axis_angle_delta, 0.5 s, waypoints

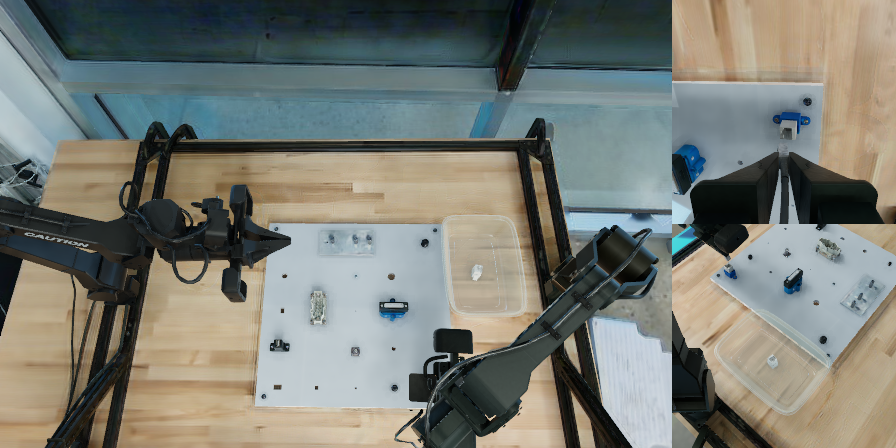R 276 199 108, 12 -17 -98, 3 99 -16, 8. Camera 442 311 1013, 2 -43 -90, -100 -1 -2

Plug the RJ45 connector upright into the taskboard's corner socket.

position: 0.1 0.0 -1.1; rotation: 0.34 -0.43 0.84 0.3; gripper: 0.0
